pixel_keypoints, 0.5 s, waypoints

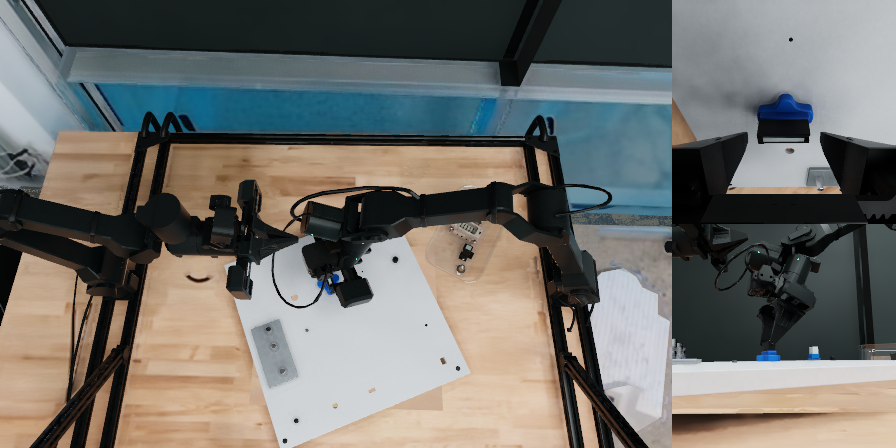R -15 100 990, -35 51 78, 35 85 -40, 67. Camera 1014, -1 -42 -91

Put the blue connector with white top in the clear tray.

R515534503488558497497594510
